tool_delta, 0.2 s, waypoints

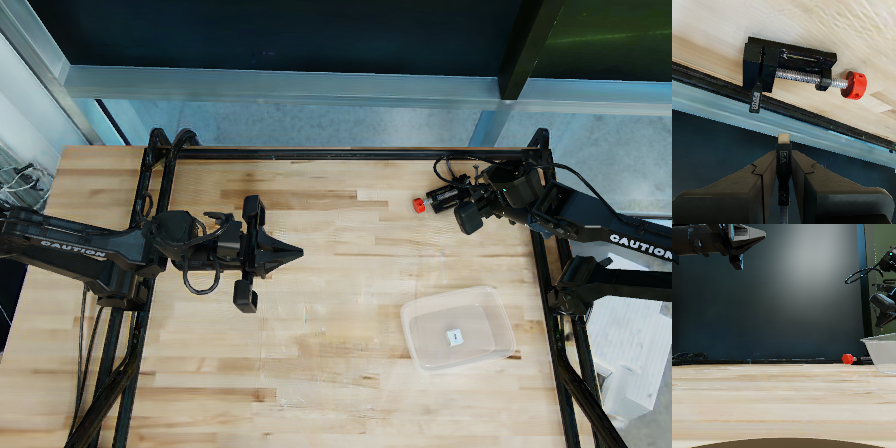R 290 901 501, -34 67 66, -84 10 -54, 10. Camera 1032, 0 91 42, 100 0 0

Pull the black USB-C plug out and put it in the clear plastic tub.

R512516480495509492490
